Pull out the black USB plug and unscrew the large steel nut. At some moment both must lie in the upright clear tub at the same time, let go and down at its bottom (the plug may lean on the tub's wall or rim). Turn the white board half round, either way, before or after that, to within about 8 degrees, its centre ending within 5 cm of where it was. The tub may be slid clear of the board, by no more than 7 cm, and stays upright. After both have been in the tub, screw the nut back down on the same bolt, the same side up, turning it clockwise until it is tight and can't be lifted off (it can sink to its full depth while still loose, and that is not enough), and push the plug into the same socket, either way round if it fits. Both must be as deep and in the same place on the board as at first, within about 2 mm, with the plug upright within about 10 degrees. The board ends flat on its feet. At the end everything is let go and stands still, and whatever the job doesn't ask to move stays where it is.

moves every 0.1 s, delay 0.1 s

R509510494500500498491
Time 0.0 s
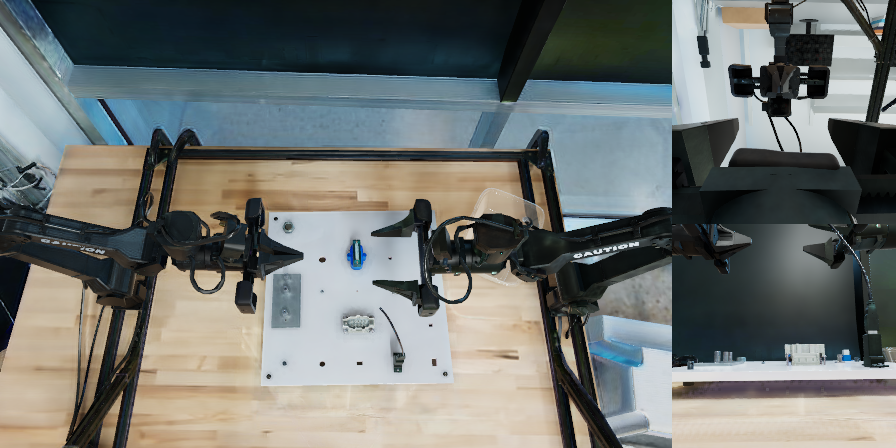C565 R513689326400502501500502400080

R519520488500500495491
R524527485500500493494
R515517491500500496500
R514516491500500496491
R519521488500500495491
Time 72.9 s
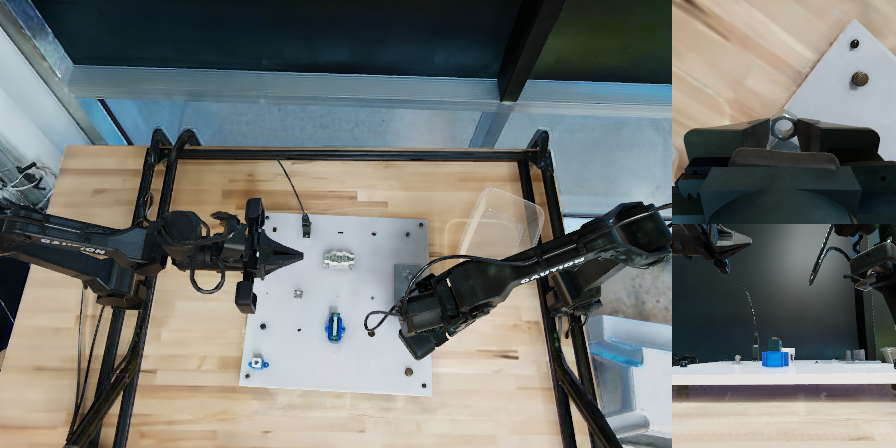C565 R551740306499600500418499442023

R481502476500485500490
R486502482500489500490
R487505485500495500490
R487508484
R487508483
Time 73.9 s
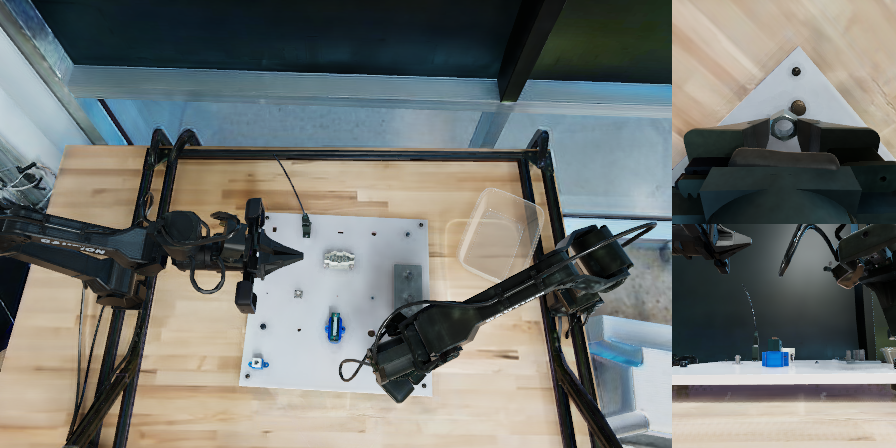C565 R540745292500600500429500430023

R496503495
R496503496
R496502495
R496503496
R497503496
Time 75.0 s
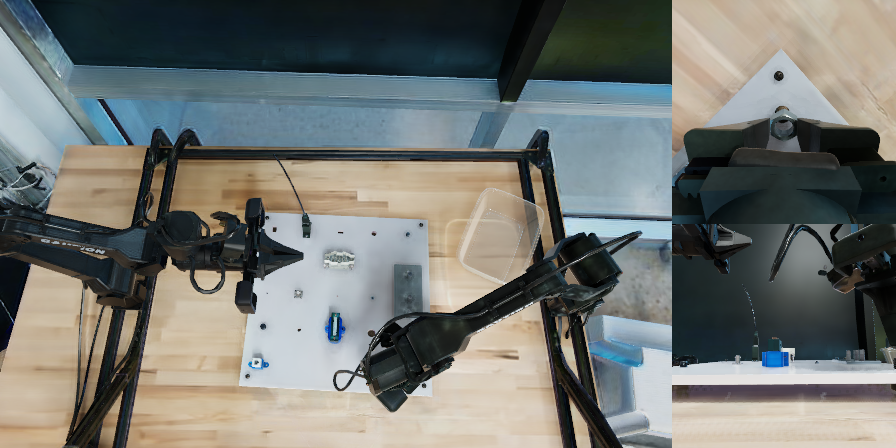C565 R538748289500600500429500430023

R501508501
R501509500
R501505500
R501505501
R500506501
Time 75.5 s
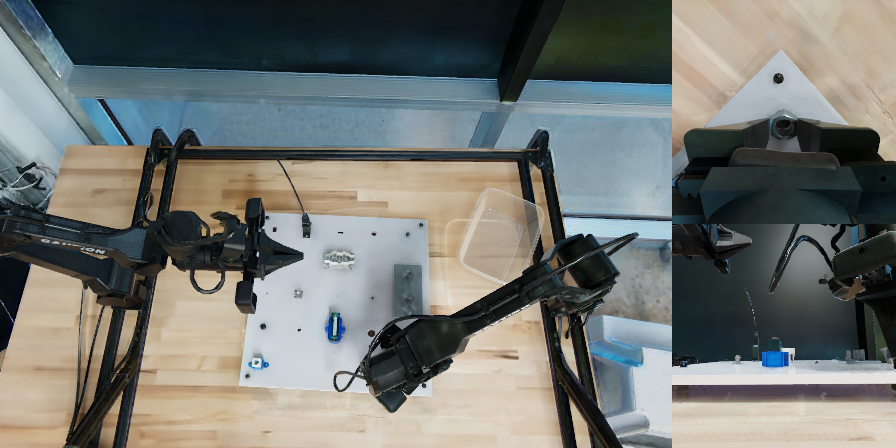C565 R538751289500600500429500430023

R500505500
R499504500
R499505500
R500505500
R500503500
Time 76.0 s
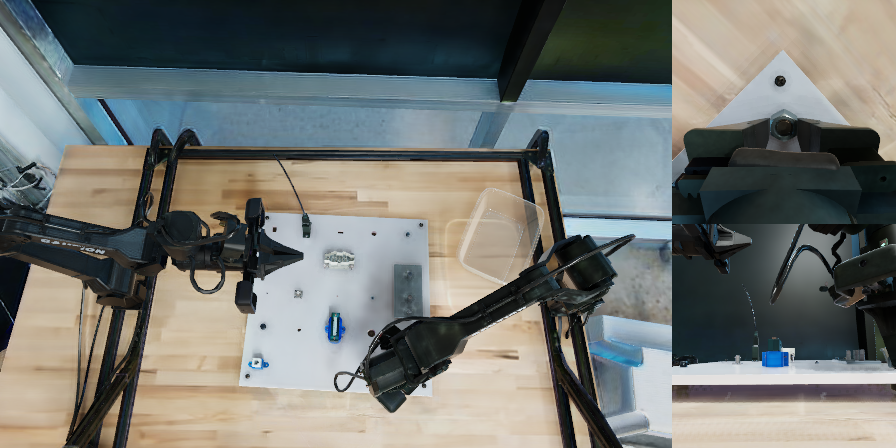C565 R538754289501600500429501430023

R500502500
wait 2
R500502500
R500502501
R500502500
hold
R500501500499516500490
R500502500499534499490
R500502500499543499490
R499500500499543500490
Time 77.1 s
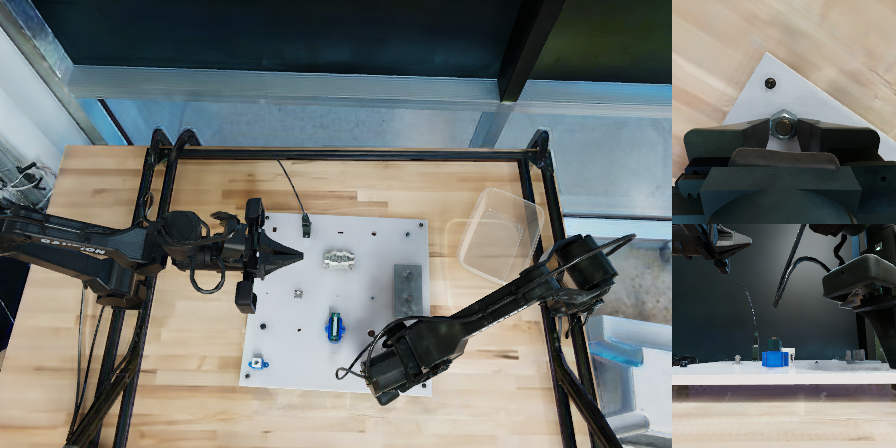C565 R538754288501600500413500450023

R500500500500500500490
R500500500500500500490
R500499500500483501490
hold
hold
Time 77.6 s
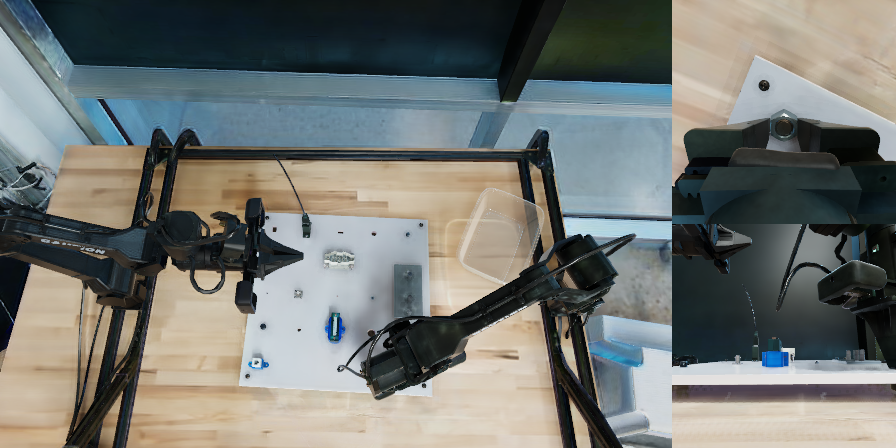C565 R538754288501600500408500461023

hold
hold
hold
R501501500500500499514
R500501500500500499508
R500500500500500500506
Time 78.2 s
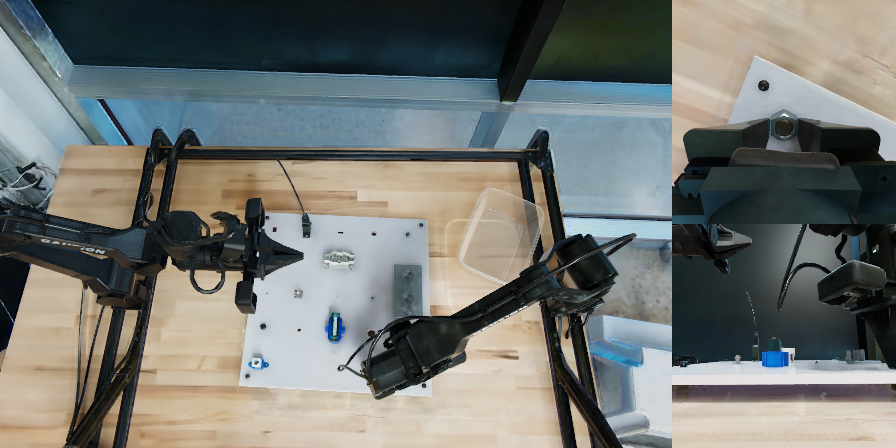C565 R538754288501600500408501461028

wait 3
R500499500
R499498500501500500500
R499498500501500500469
R500499500500500500469
R500500500500500500478
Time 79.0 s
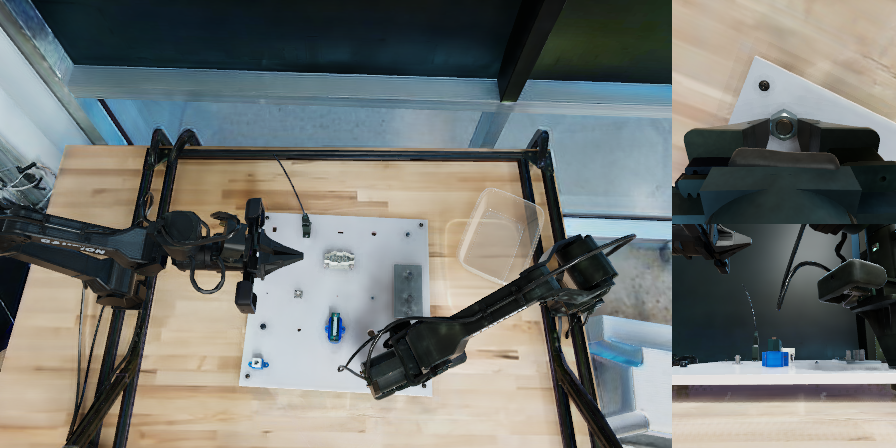C565 R538754288501600500408501461023

R500500500500500500478
R499500500500500500478
R500502500
R499502500
R500502500
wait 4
R500501500500516500490
R500501500499532500490
R500502500499541499490
R500502500499540499490
R500502500499540499490
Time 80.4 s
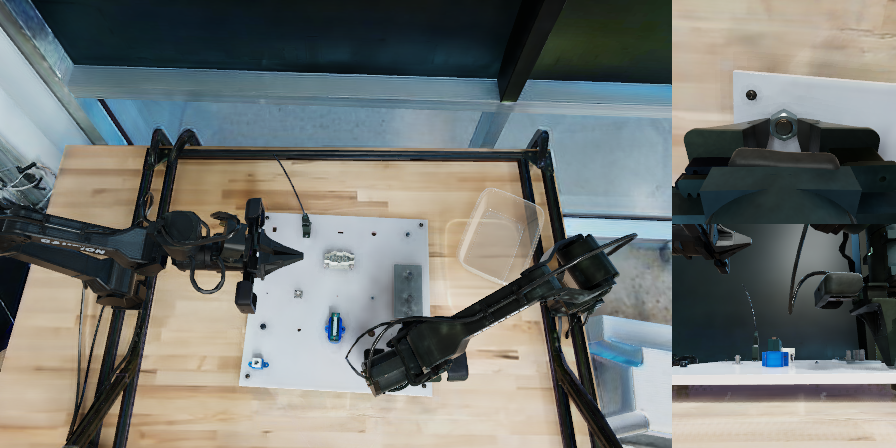C565 R537754288501600499400501502023

R500501501500540499490
R501502501500540499490
R501502500499540499490
R501502500499524499490
R501502500500508499476
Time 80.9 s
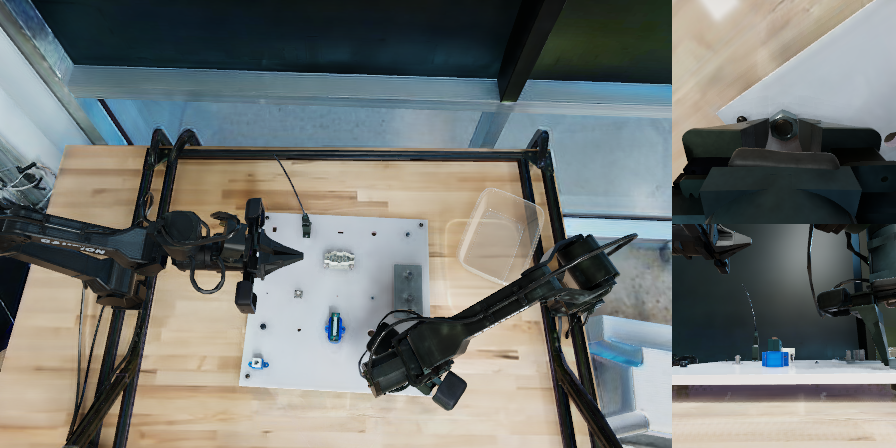C565 R536754288501600499423501563025

R501501500500499500475
R501501500500499500476
R501502500
R501502500
hold
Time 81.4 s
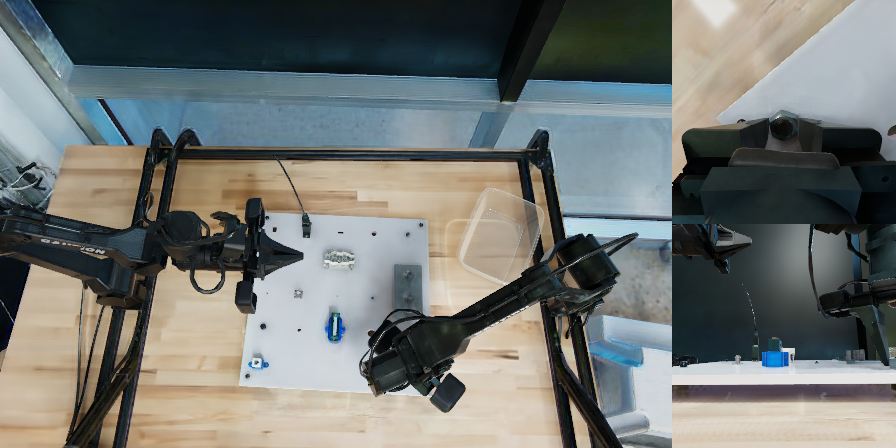C565 R536754288501600498425502566025

R501501500501500499518
R502502501501500499518
R500501500500500500515
hold
hold
hold
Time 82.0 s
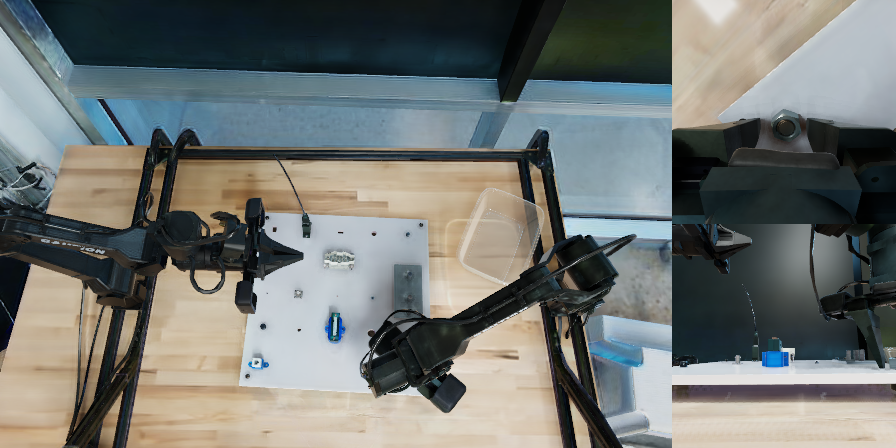C565 R537754288502600499425502566041

hold
R501479501
R502459503
R512455512
R521462520
R527467526
R529468528
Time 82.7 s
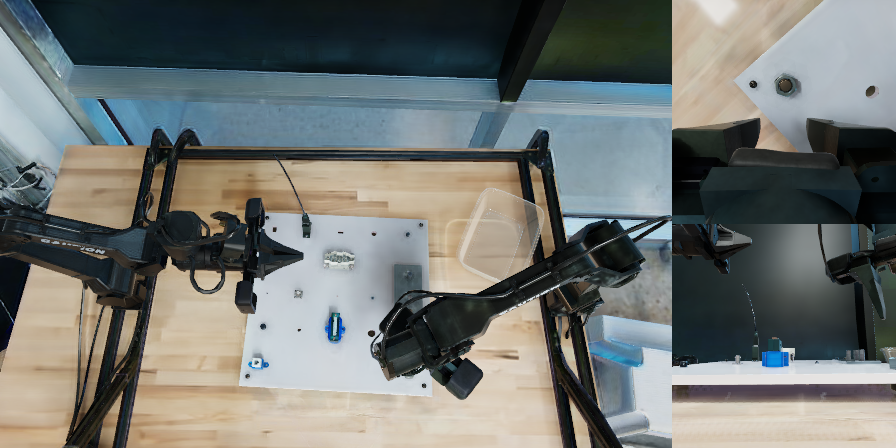C565 R541737293501600498425501566041

R518481517
R506494505
hold
hold
hold
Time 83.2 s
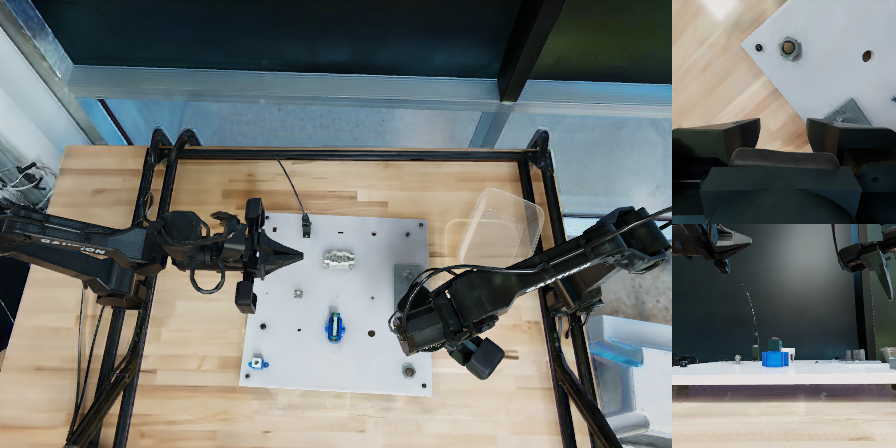C565 R547730299501600499425502566041

hold
hold
hold
hold
hold
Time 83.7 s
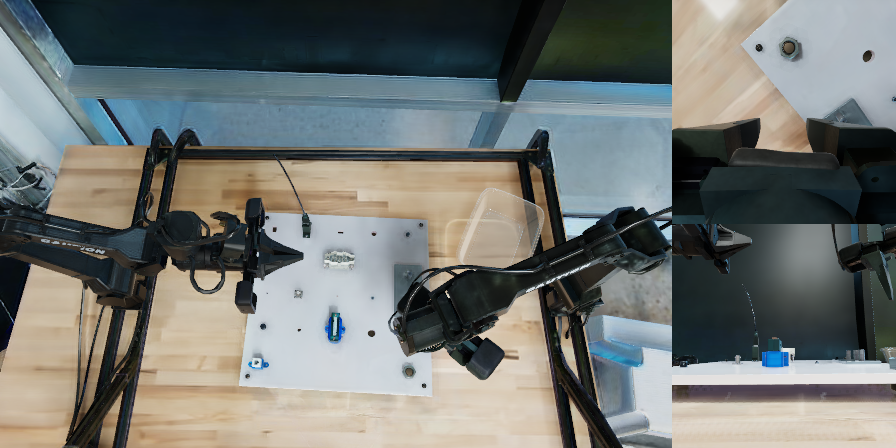C565 R548730299501600499425502566041

hold
hold
hold
hold
hold
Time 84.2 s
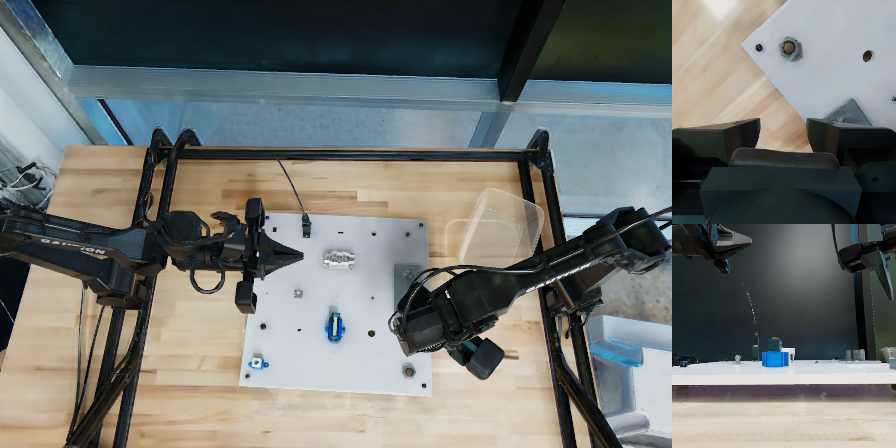C565 R548730299501600499425502566041

done
